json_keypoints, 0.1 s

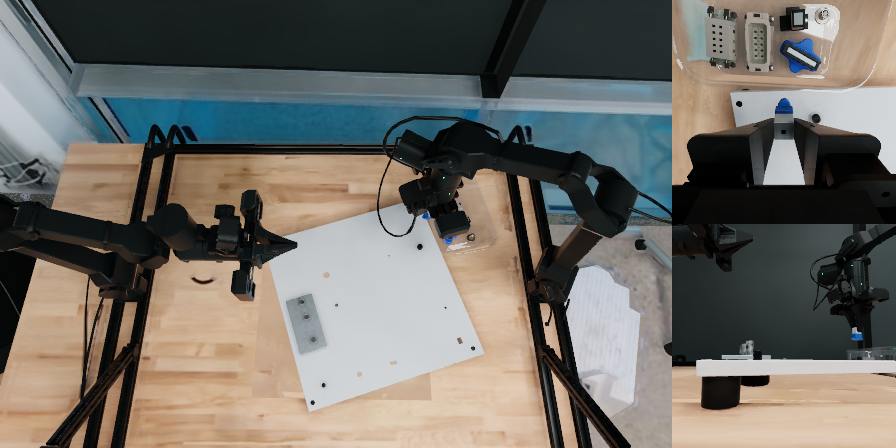R 254 -147 119, -1 0 -100, -28 96 0, 16. Camera 460 311 1030, 1 -42 -91, -100 -1 0
{"arm": {"points": [255.1, -146.8, 238.7, 259.0, -164.2, 118.6, 248.9, -129.7, 118.7]}}

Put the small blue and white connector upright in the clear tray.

{"arm": {"points": [223.2, -132.9, 238.5, 224.8, -143.5, 118.5, 219.2, -122.5, 118.6]}}
